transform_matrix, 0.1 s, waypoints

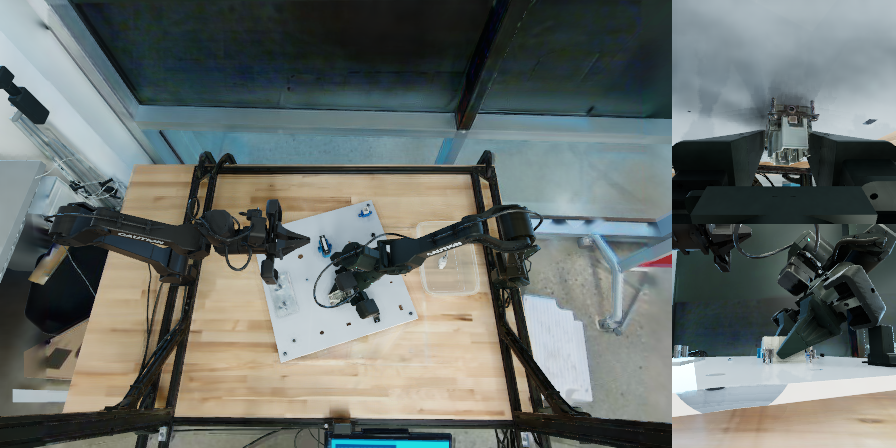R 474 67 45, 63 32 -70, -45 89 0, 33. Camera 464 313 1027, 1 -43 -90, -100 -2 -1
matrix: -0.628 -0.451 0.635 0.474 -0.314 0.893 0.324 0.067 -0.713 0.004 -0.701 0.045; gripper: 0.033

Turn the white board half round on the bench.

matrix: -0.520 -0.654 0.549 0.475 -0.455 0.756 0.470 0.079 -0.723 -0.005 -0.691 0.051; gripper: 0.000
